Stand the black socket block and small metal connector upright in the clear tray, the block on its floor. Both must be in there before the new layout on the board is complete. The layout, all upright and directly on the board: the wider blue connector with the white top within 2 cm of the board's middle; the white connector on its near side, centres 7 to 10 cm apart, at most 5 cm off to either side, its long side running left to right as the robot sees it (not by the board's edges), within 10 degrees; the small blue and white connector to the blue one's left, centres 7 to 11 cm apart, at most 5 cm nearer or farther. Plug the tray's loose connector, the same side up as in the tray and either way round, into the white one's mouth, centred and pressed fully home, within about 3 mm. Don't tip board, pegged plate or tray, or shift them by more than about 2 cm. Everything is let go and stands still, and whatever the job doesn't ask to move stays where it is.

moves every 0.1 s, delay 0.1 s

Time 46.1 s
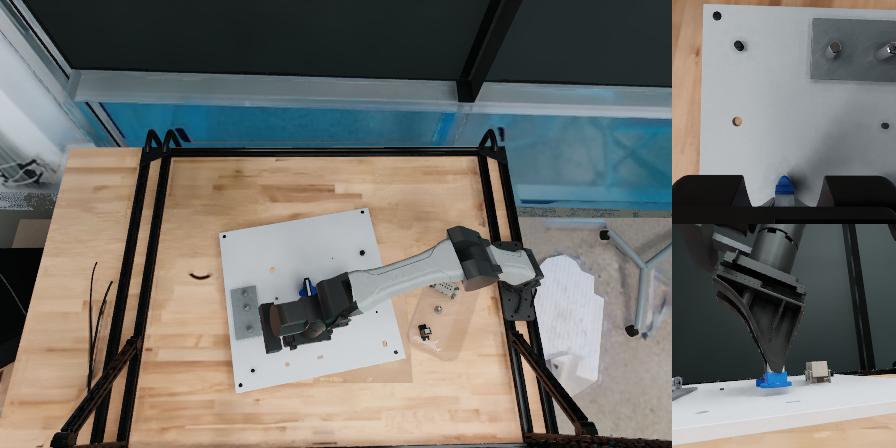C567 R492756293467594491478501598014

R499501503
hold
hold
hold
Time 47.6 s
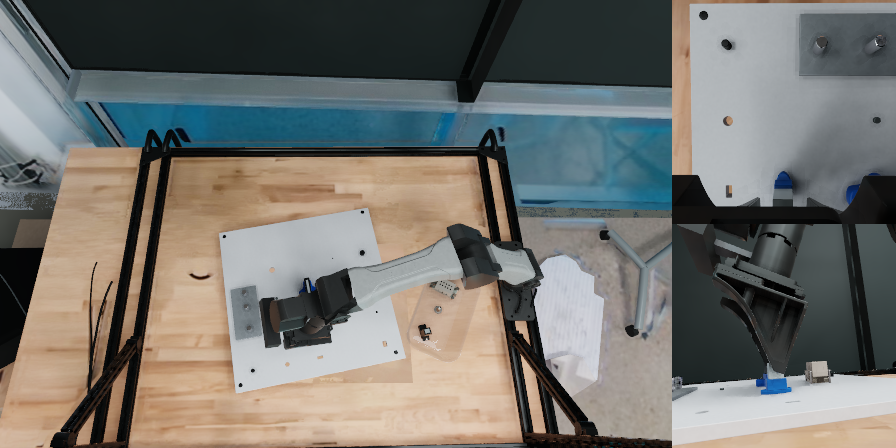C567 R493754295466594493482501598041

R552448521500515510500
R564474526501520507500
R566494527501523505500
R573506529503526501500
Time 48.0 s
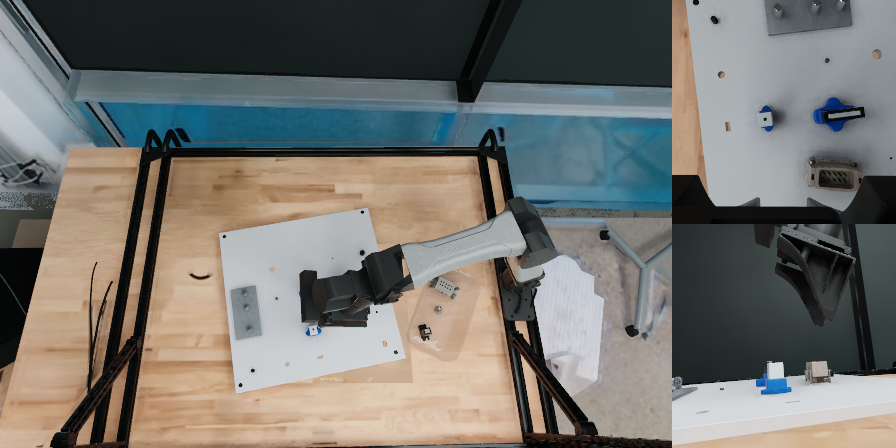C567 R513741302462593500496499600041

R580508531504528498500
R579504530503529499500
R579503530503529499500
R578504531503528499500
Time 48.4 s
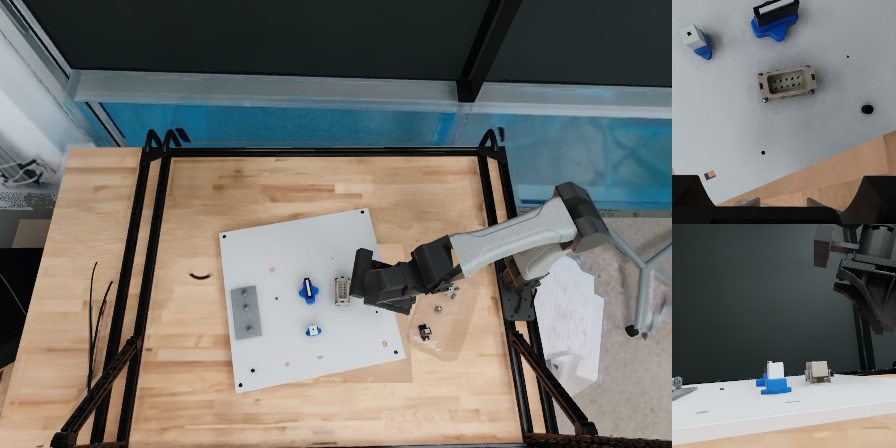C567 R539744311468594513523494597041

R578507533503527498500
R571508530503522498500
R563508526502517497500
R543505517501511499500
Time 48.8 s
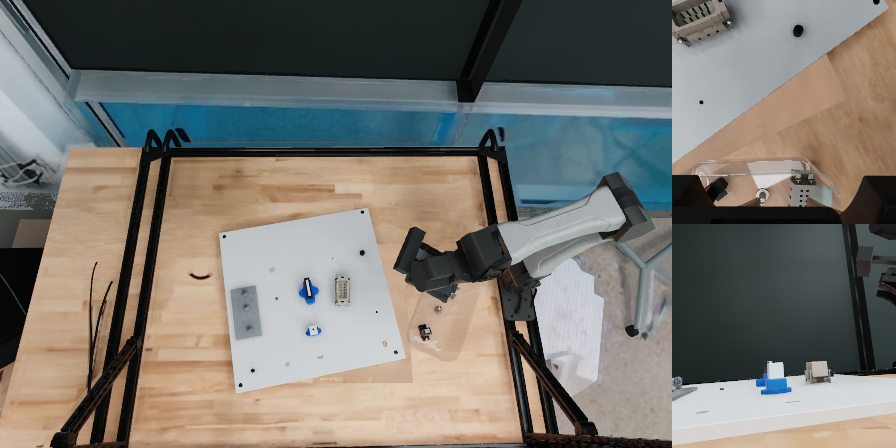C567 R561745319473594522544492589041

R528504509499506499500
R516504504499503500500
R511504503
R510505503
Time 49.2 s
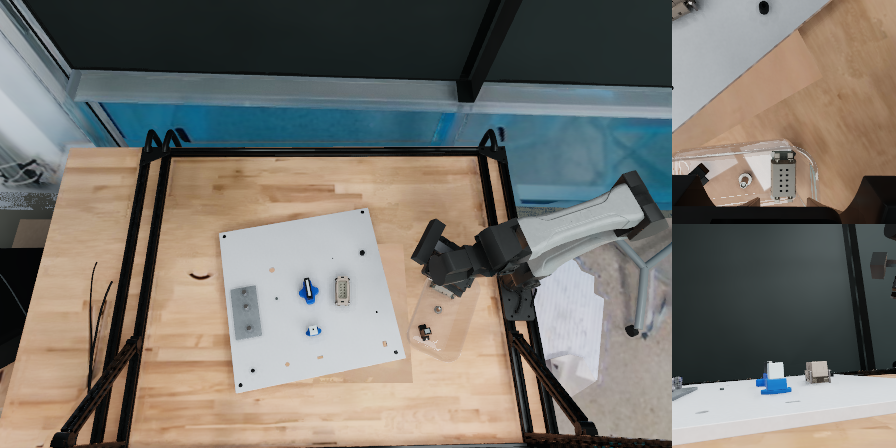C567 R569745321474594523550492586041

R508504503
R508504502
R508504502
R507503502
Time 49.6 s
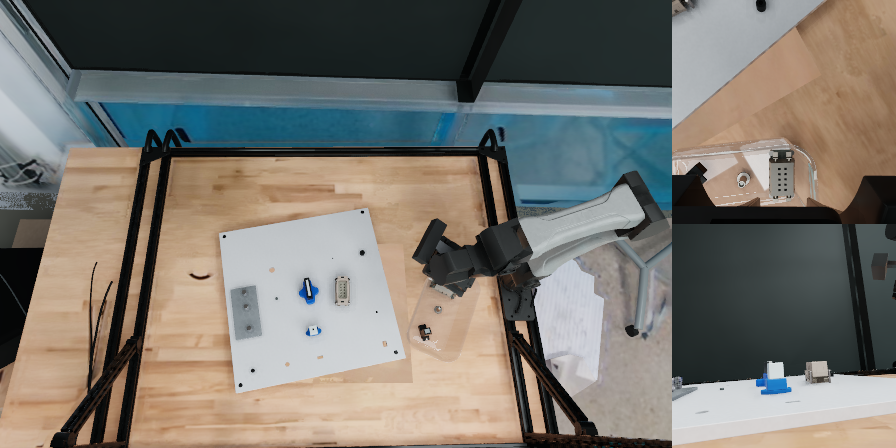C567 R569746322474594524550492586041

R504501501
R502501500
hold
hold
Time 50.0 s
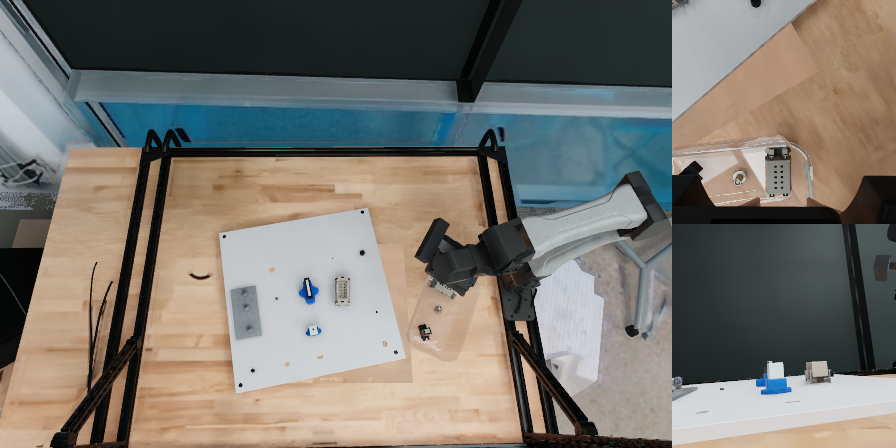C567 R570746322475594524551492586041

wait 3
R498513498
R496526496500498500500
R494536496
R489537494499497503500
R484529494498497505500
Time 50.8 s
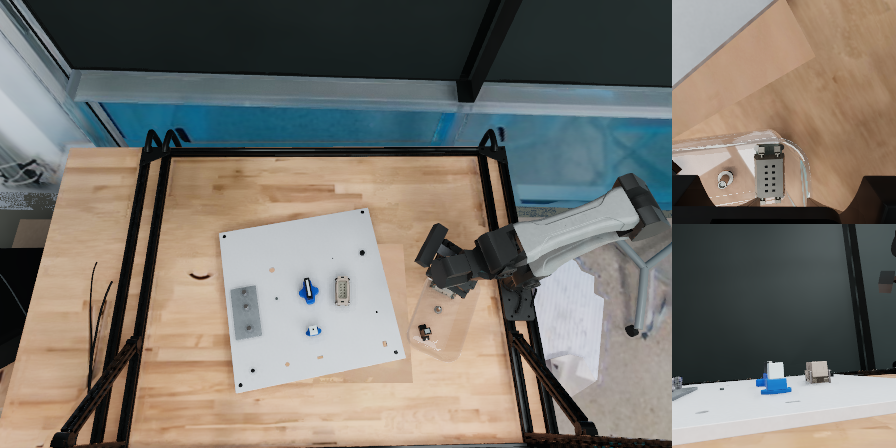C567 R575755324480594527550486585042

R481526490496497507500
R482519491496498506500
R484521492497500505500
R484520492497500506500
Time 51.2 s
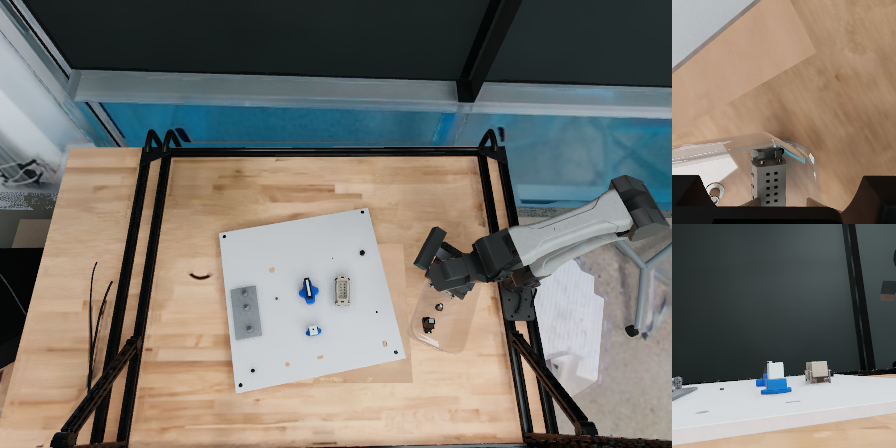C567 R574758324480594526550487586040

R484519492497499506500
R483519492496500506500
R482518491496500506500
R482518491496499506500
R482518491497499506500
R483519492497499506500
R483519492497499506500
R483519492496499506500
R482518491496499506500
R482518491496499506500
R482518491497499506500
R483518491497499506500
R500500500500500500500
hold
R499497498
R499498497
R499498497
R497494495499500500500
R496490493
R496490492498500500500
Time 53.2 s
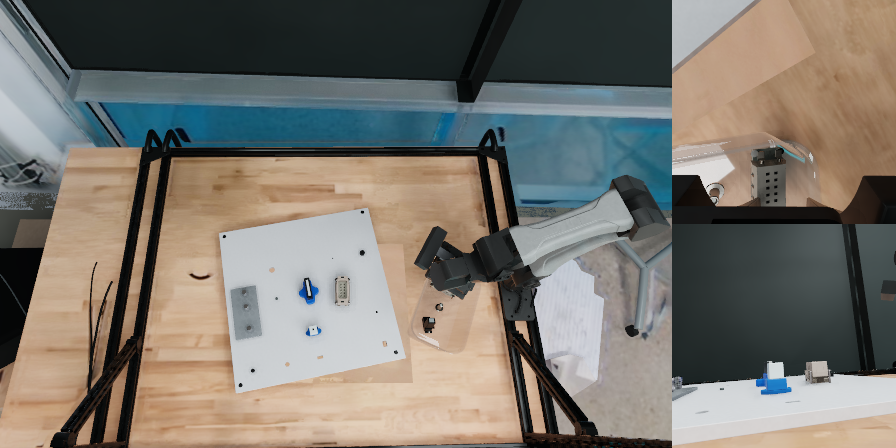C567 R574757324480594527550487585041

R494490491
R493492490
R493493490497499500500
R492493490497498500500
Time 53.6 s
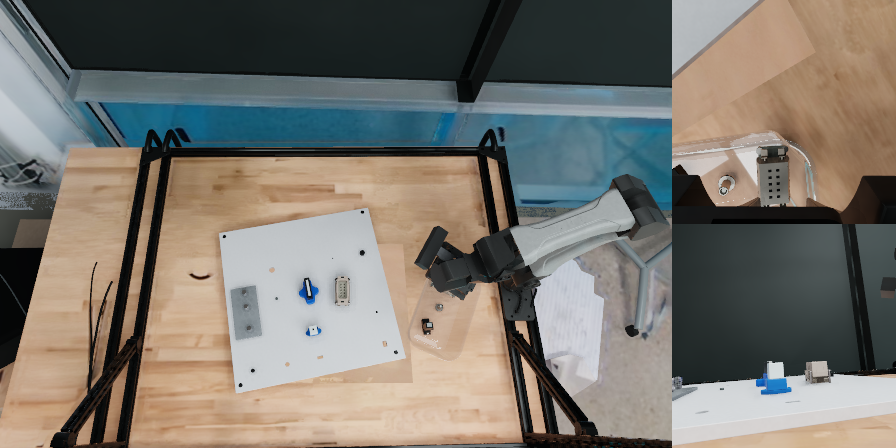C567 R574756323480594526551487585041

R490492489497498501500
R486491488496498503500
R483490488496498504500
R480490487496498505500
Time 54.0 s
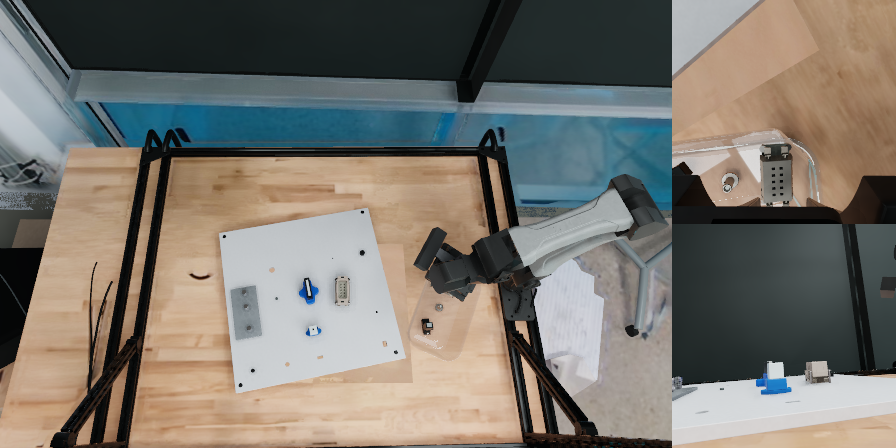C567 R574756322480595525551488585041

R477490486496498506500
R481493490498498505500
R486495494499498505500
R486496494499498505500
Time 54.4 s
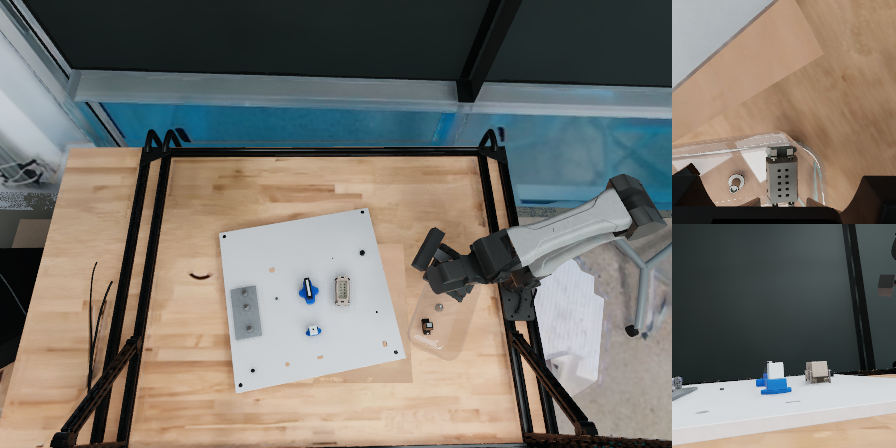C567 R573755321480595525551489585041

R486496494499498505500
R486496494499498505500
R486496494499498505500
R486496494499498505500
R487496495499498504500
R490496497499499503500
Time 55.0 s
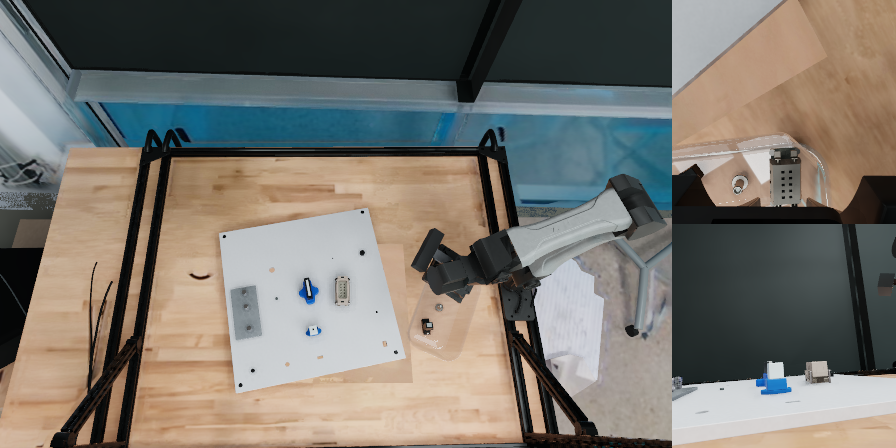C567 R571755321478595524550490586041

R492496498
R496497499
hold
hold
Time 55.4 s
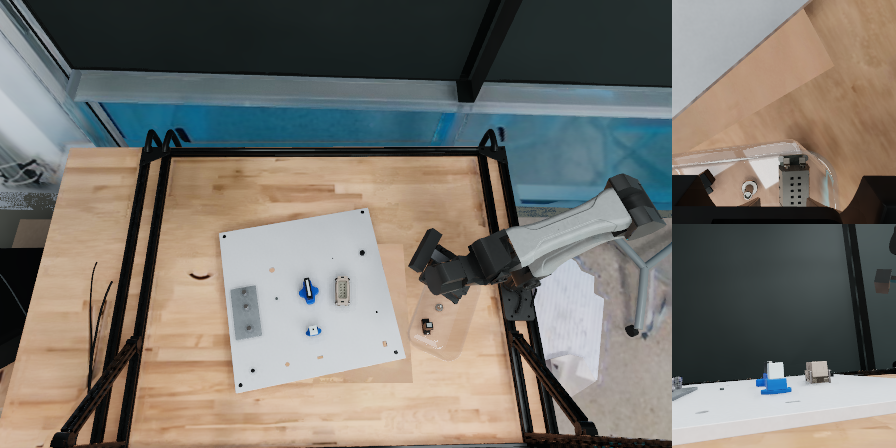C567 R569754320475594523551492586041

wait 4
R501504501
R500508502
R500510502500499501500
R501510502
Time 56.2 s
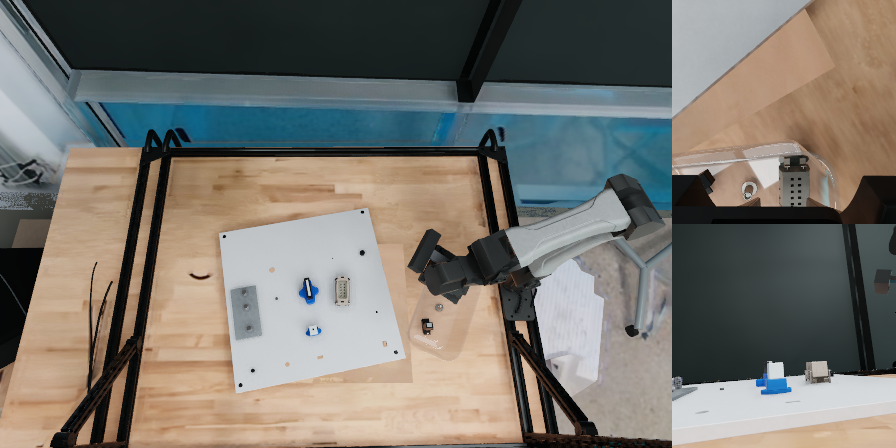C567 R568754320475594523550492586041

R504512504
R508513505
R509512507
R509510507499500500500
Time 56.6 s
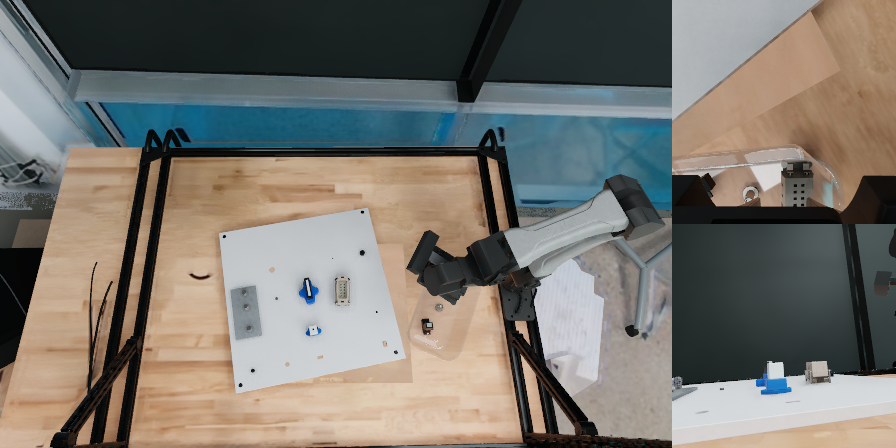C567 R568756320474594523548492587041

R509508509500500500500
R510507509501500499500
R509506506
R508507504
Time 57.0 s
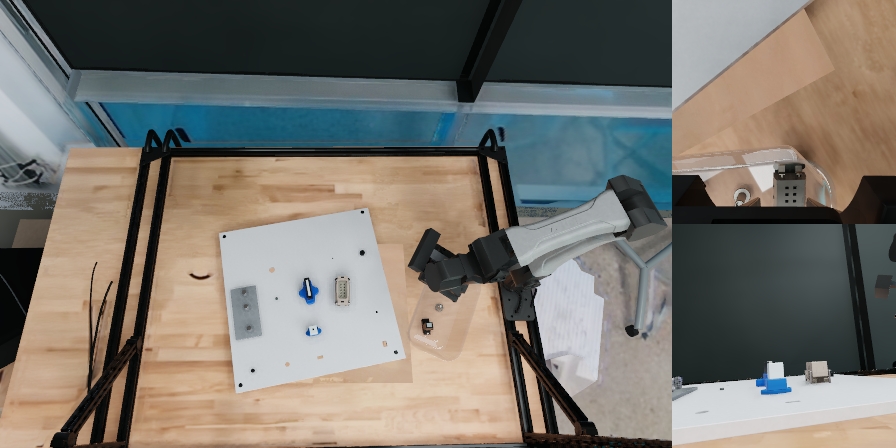C567 R569757322474594523548492587041

R508506504
R508506504
R508506504
R508506504
R507505503
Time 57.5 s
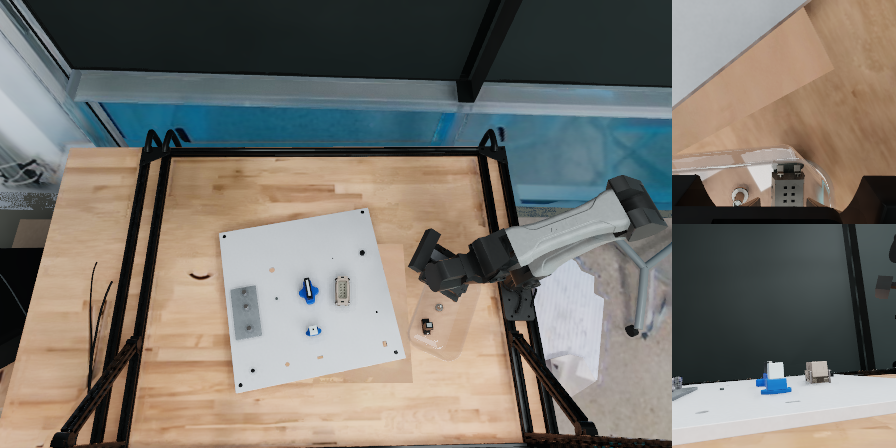C567 R570758322475594523548491587041

R504503502
hold
hold
hold
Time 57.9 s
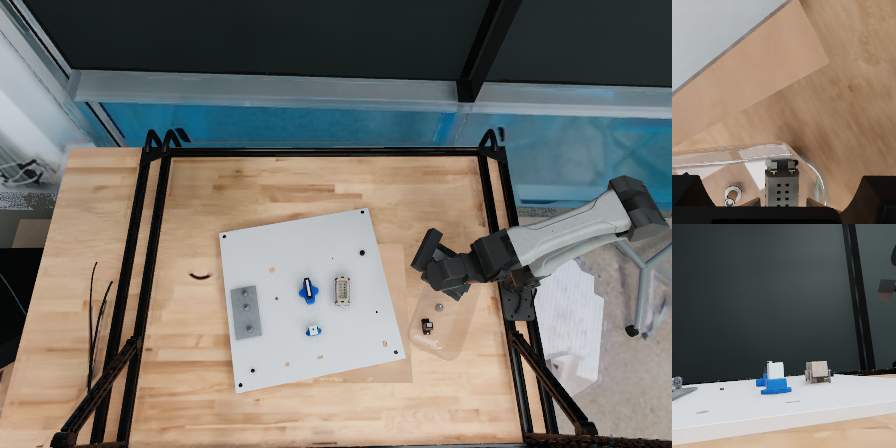C567 R571758323475594524548491587041

hold
R498505499499501501500
R496510498498502502500
R496512497498502502500
R496511496498502501500
R497510496
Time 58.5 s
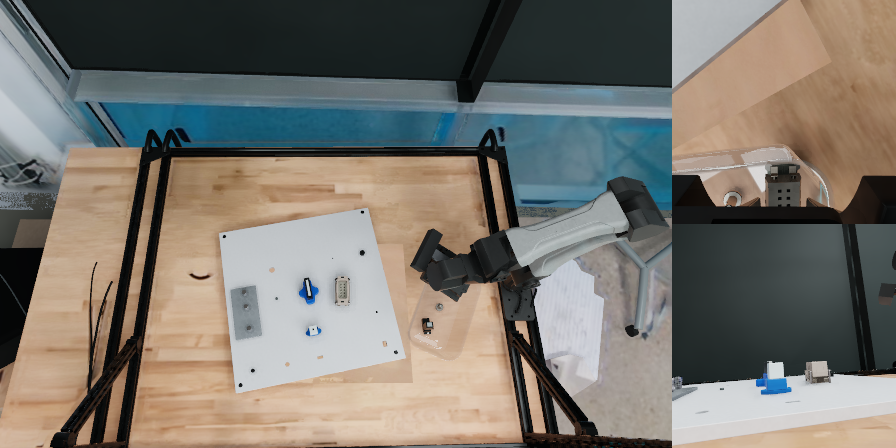C567 R571761323474594524549492587041

R498510497
R500507498
R502503499500500498500
R502502499
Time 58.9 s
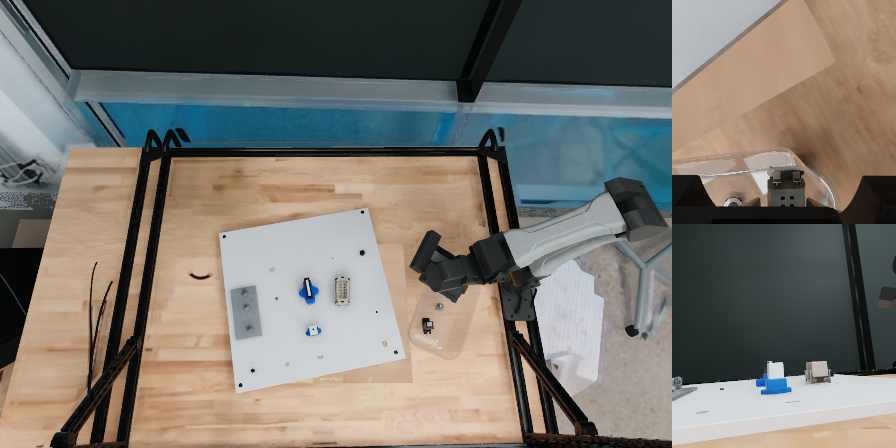C567 R570763323473593523549493587041

R502502499
R502502499
R502502499
R502502499
R502502499
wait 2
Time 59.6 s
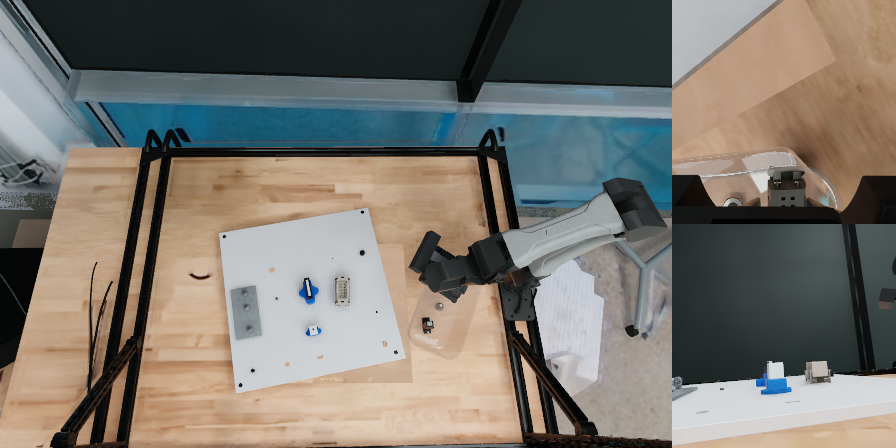C567 R571763323474594524549492587041

hold
hold
hold
R500499500500501500460
R500499500500501500460
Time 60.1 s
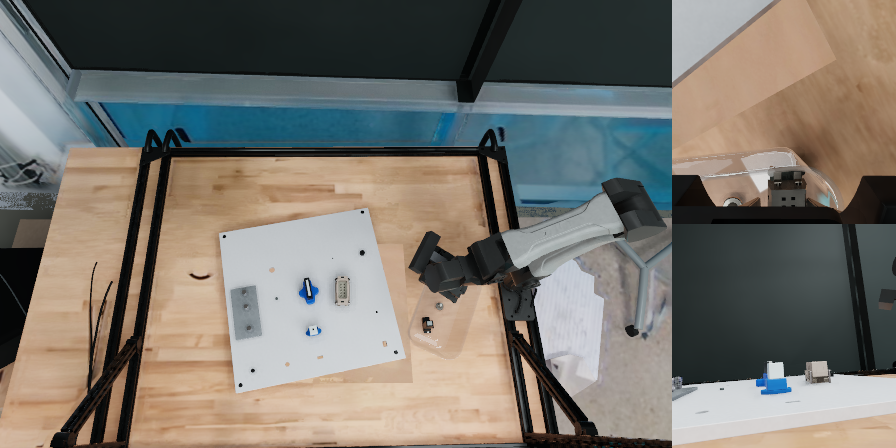C567 R571763323475594524549491587036

R500499500500501500470
R500499500500500500471
R500499500500500500471
R499482500
R499466499499500502490
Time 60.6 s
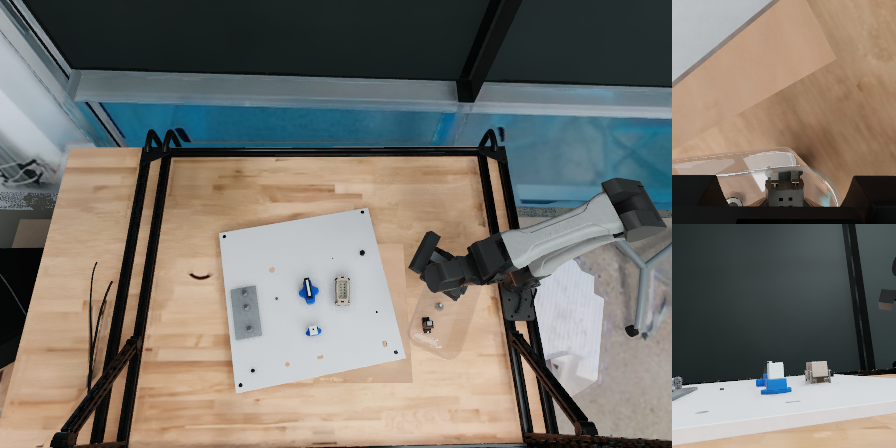C567 R571763323475594524549491587030

R498443500499502502490
R499427500498504504490
R483433497496514500490
R469447495493523496490
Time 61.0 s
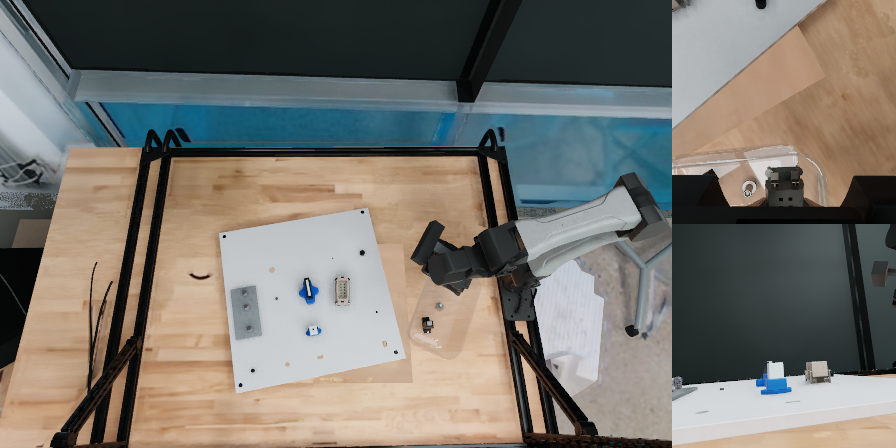C567 R567746322472593523551495586030

R445473494490535497490
R427491492488543501490
R425500491488549504490
R424500490489553506490
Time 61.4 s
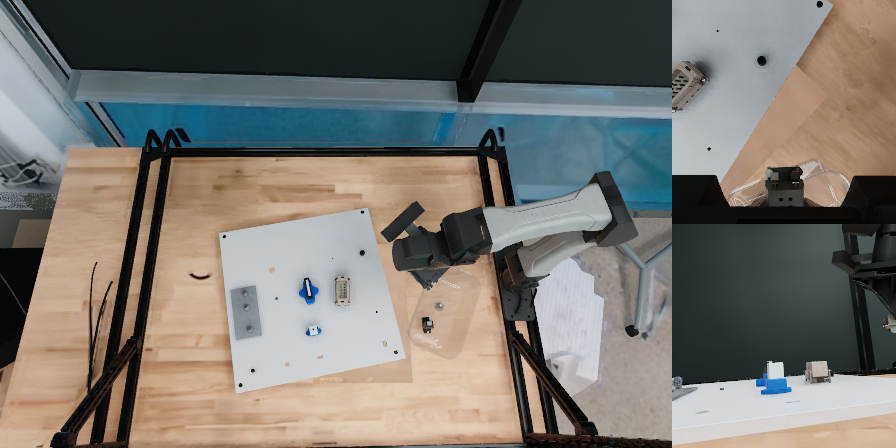C567 R548738321482595524577499564030

R422499492492552508490
R422500494494551509490
R430501497497541508490
R440502500499533507490
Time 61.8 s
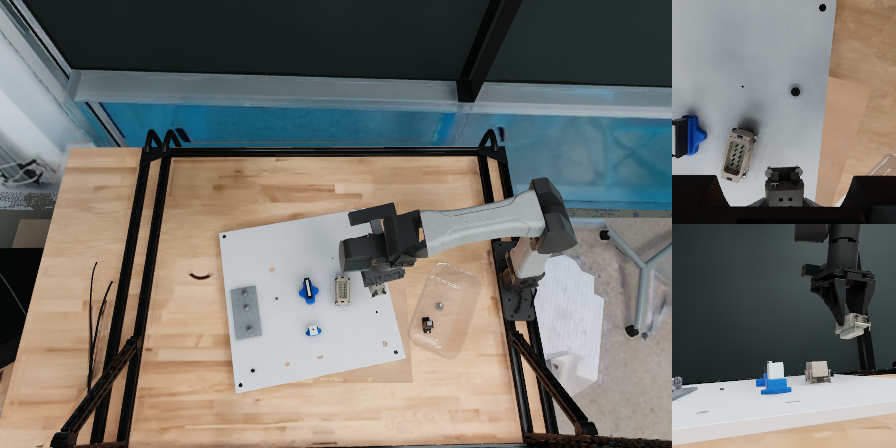C567 R522739318487596524597508521030

R461507501500520504490
R476511501500511502490
R490509503501505500490
R493504503502503501490
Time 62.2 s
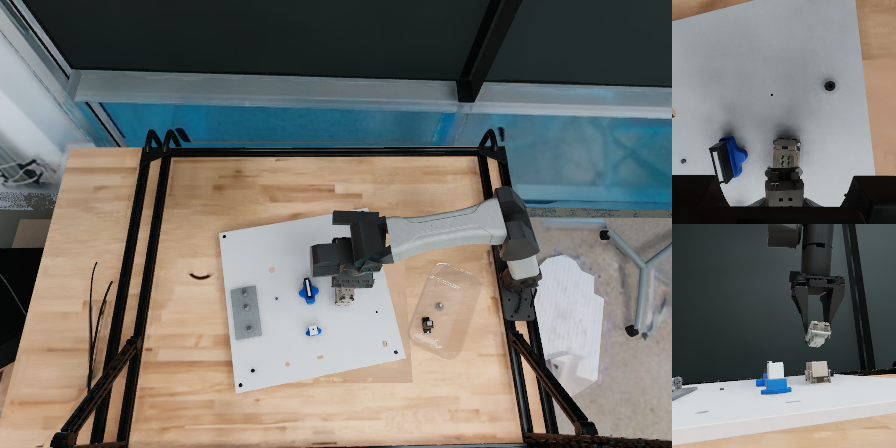C567 R510743316489596525599511501030

R493499503
R493496503
R493496503
R494497503
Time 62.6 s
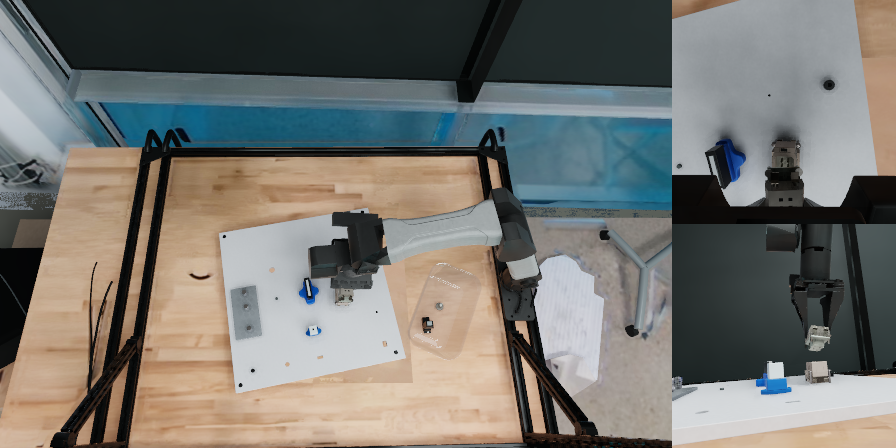C567 R509743316490596525599511499030

R496498504
R498500504
R498501503
R498501502
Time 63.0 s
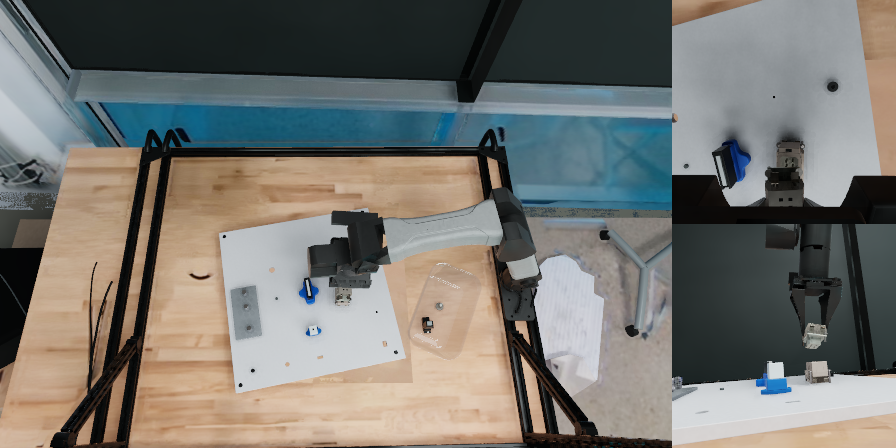C567 R509743317488596526599512499030

hold
hold
hold
hold
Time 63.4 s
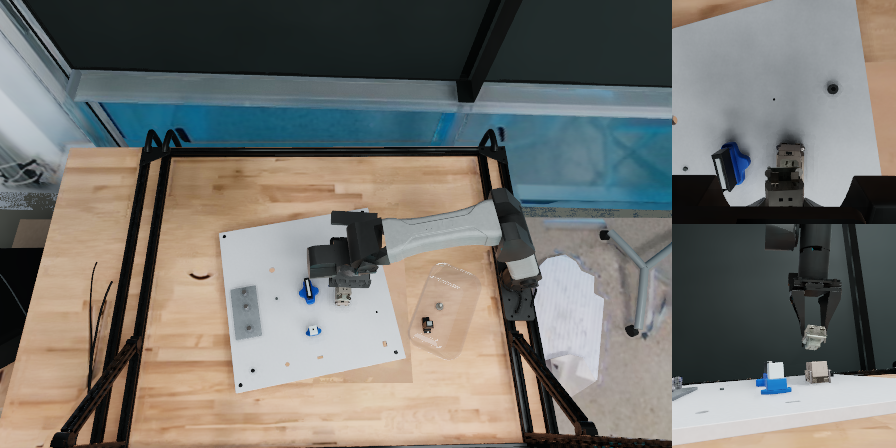C567 R508743317489596527599512499030

R498499500
R497499500
R498499500
hold
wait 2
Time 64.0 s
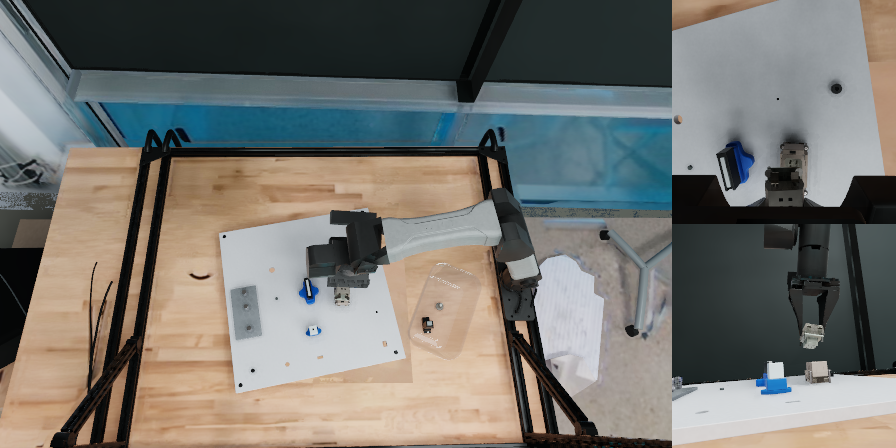C567 R508742317488596526599513499030

R501508501499499498490
R501514500500499496490
R502519500500499494490
R502521500500500494490
R502516500500499495490
R502509500
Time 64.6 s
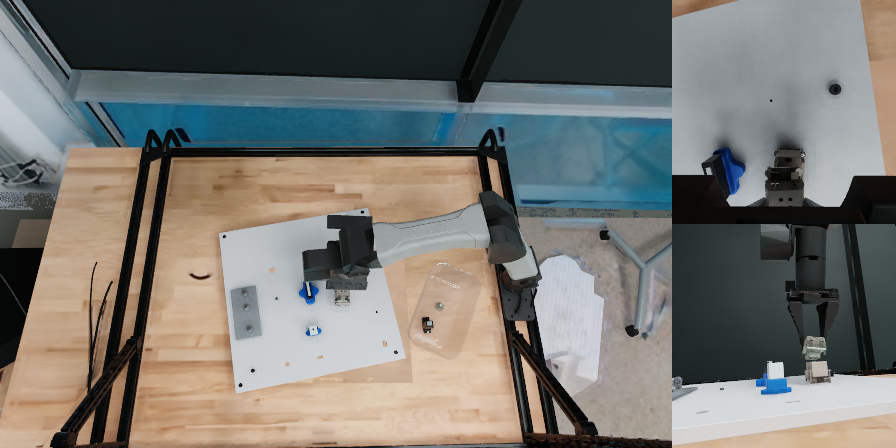C567 R508748317493596527600507499030

R501504500
R501504500
R501504500
R501504500
R501504500
R501504500
R501504500
R501504500
R501504500
R501504499
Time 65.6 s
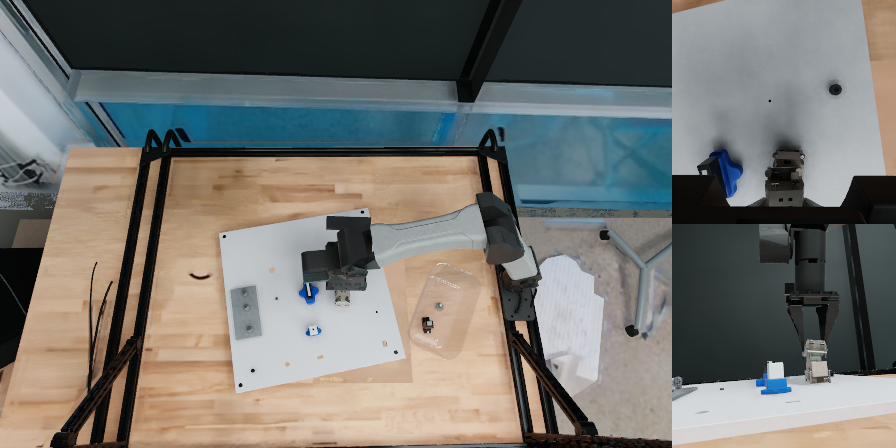C567 R508749317494596527600507500030

R501504499
R501503499
R501503500
R506500505502501498490
R512496511506501496490
R515496513507501495490
R517496516509501494490
R518500516509501493490
R518504515508501492490
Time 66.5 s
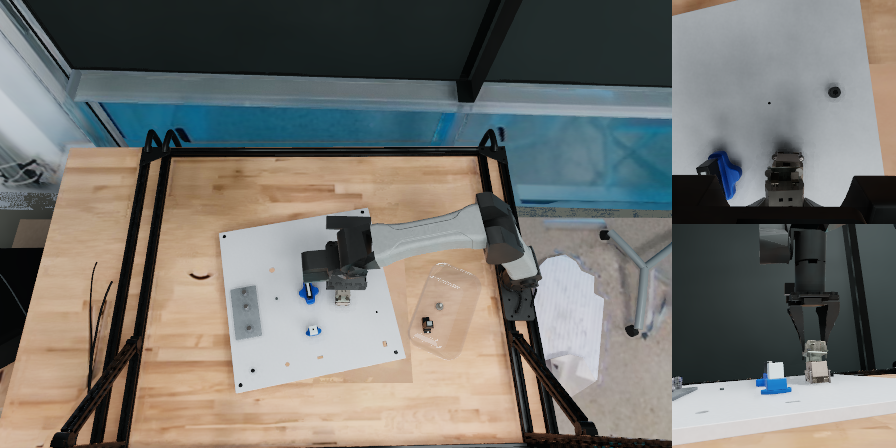C567 R509749318495596529600506500030

R514507510506500492490
R511507506504500494490
R508505503503500495490
R507507502503500496490
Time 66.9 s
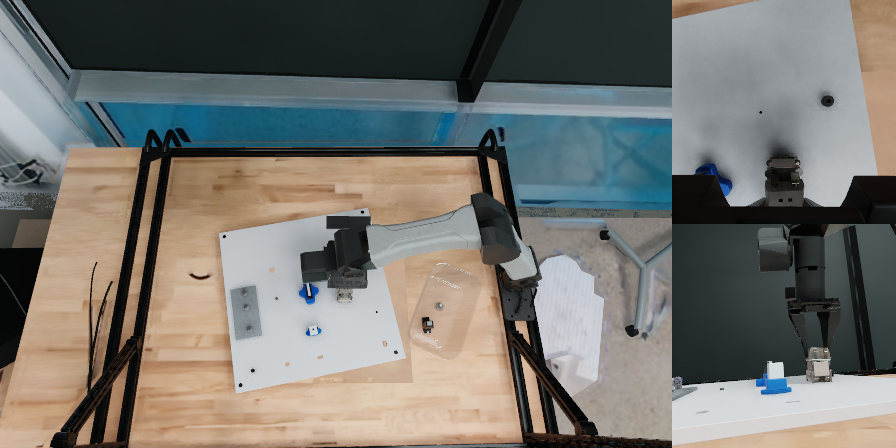C567 R510751320498595531600502500030

R505503501502500497490
R504500500501500499490
R504500500
R504500500
R504500500
R504500500
R504500500
R504500500
R504500500
R503500500
R503500501
R503500501
R503500501
R503500501
R503500502
R503499502501500499526
R502498502501500499526
R503487501501500502525
R501473499499500507505
R499453492497498514500
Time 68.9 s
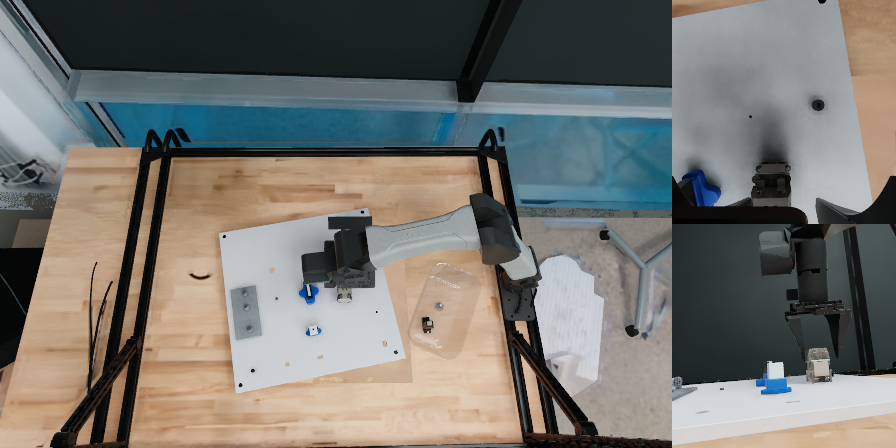C567 R512753321502594533600498500056

R497432484495495521500
R499423476495493524500
R503426468495492523500
R503445471495493517500
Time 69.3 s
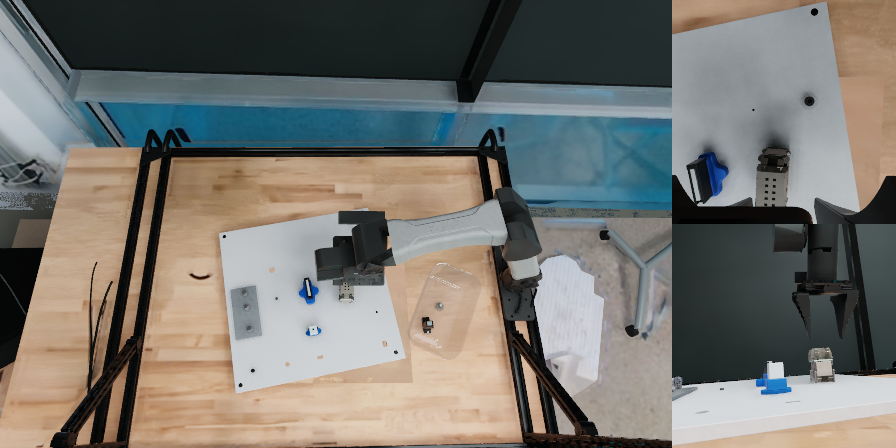C567 R515741318491594532600509503055

R500463478496494512500
R497476488496497508500
R496479492497499507500
R496479493497499507500
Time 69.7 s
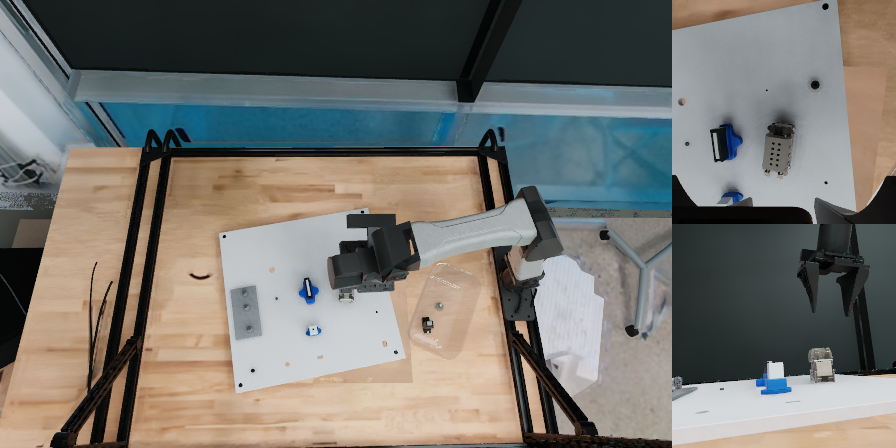C567 R516734313483594531599515508055

R496479493497499507500
R496479493497499507500
R496479493496499507500
R496479493497499507500
R496481494497499506500
R495486495497499505500
R495492496498500503500
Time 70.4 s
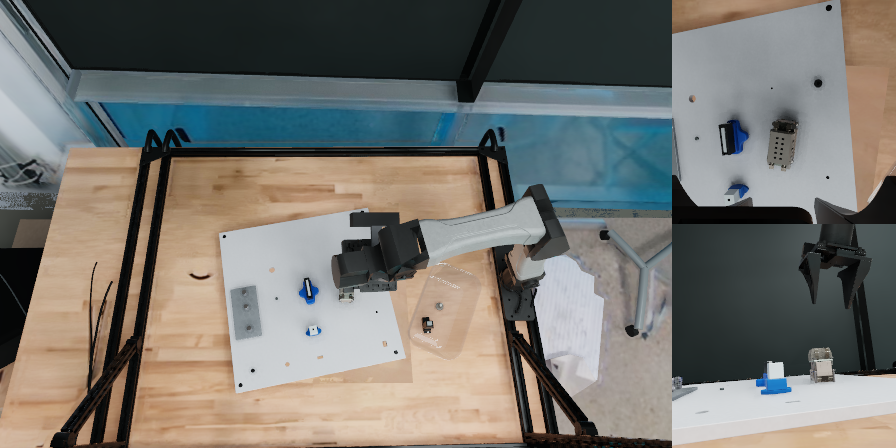C567 R516730312479593530598519509055

R496497497
R497499498
R498501498
R499502498
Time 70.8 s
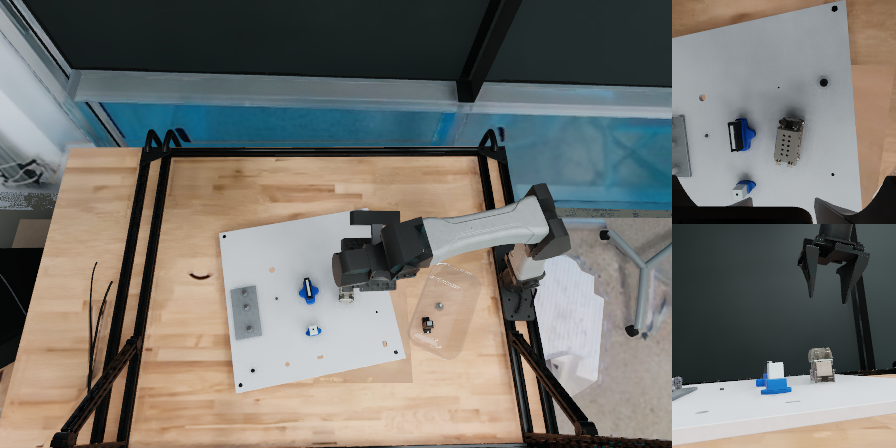C567 R515728312477593529597522509055

R499502499
R499502499
R499502500
R499502500
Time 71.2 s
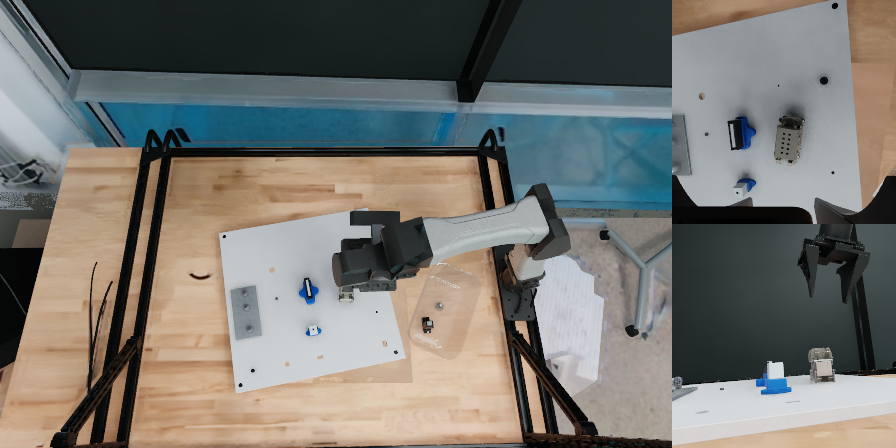C567 R515728312477593528597522508055

R499502500
R499502500
R499502500
hold
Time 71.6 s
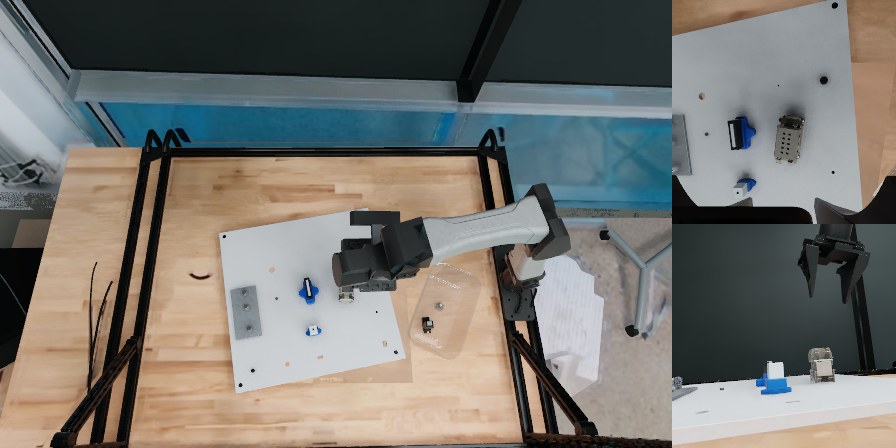C567 R515728311477593528597522508055

hold
R499502500
hold
hold
